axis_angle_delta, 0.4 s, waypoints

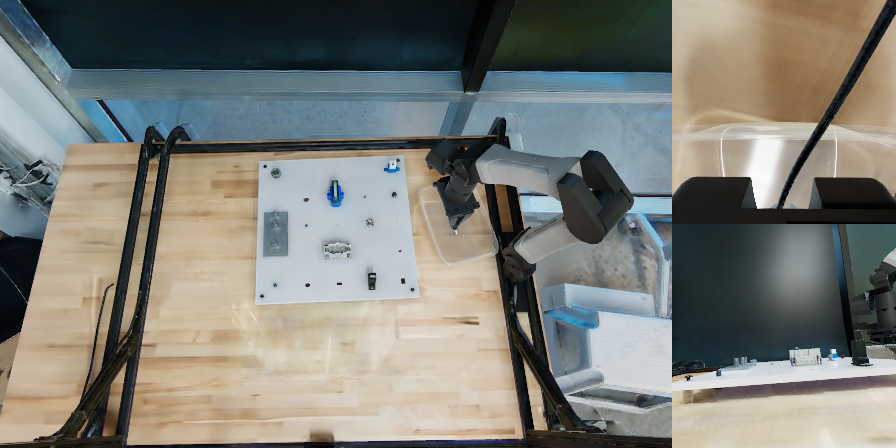R 133 -119 20, 0 -3 -100, -97 -23 1, 10. Camera 423 319 1069, 0 -39 -92, -100 1 -1

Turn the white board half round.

position: 0.1 0.1 0.3; rotation: -0.03 -0.81 0.58 1.0; gripper: 2.1
